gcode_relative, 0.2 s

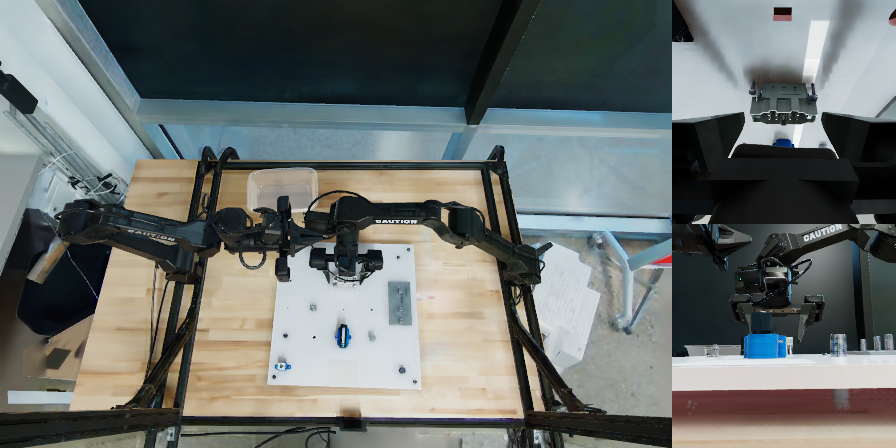R 478 21 63, 4 53 -85, -100 4 -2, 79. Camera 500 314 1046, 0 -42 -91, -100 1 0

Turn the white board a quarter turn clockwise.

G91 G1 X1.6 Y-1.4 Z-12.1 A0.0 B1.4 C-0.1 S79.7
